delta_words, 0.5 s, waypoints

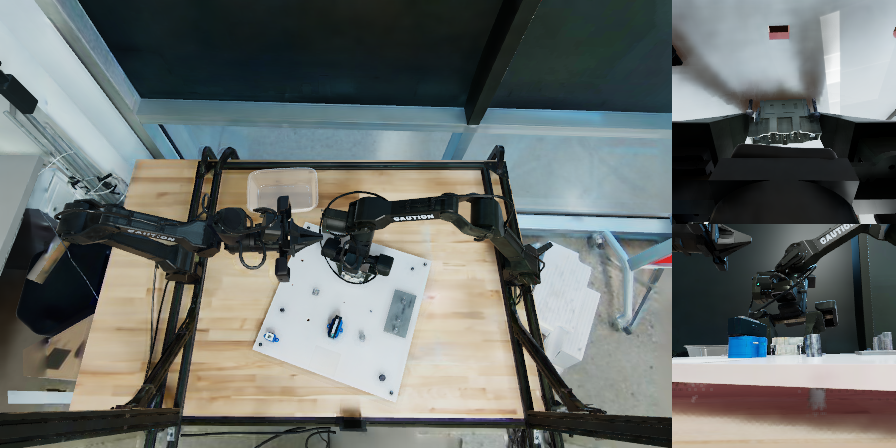R 43 1003 309, -14 86 -49, 94 -4 -34, 63. Camera 1046, 0 91 42, 100 0 0

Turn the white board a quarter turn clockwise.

R right 30 up 9 away 20 cw 28 tipleft 1 close 41
